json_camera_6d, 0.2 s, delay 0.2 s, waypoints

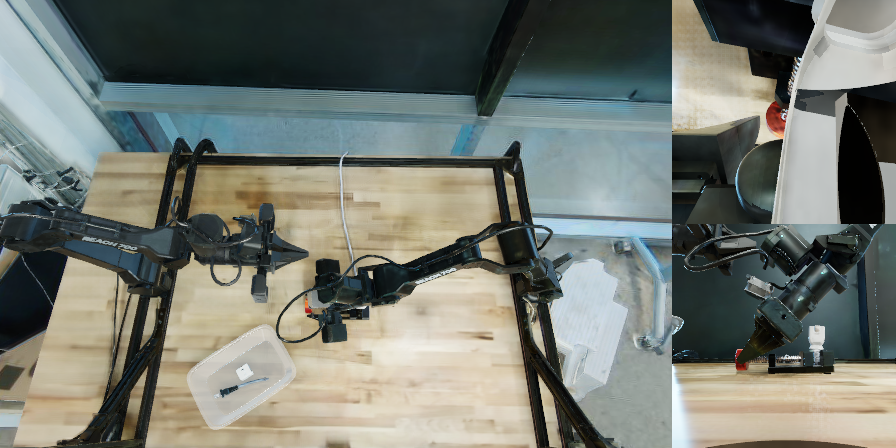R -59 193 1007, -69 28 67, 10 95 -29, 45. Camera 1025, 0 -42 -91
{"arm": {"position": [-0.059, 0.193, 1.007], "rotation": [0.718, 0.135, 0.682, 0.100, 0.951, -0.292], "gripper": 0.045}}

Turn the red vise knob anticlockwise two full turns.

{"arm": {"position": [-0.059, 0.193, 1.008], "rotation": [0.678, -0.076, 0.732, 0.251, 0.959, -0.132], "gripper": 0.032}}
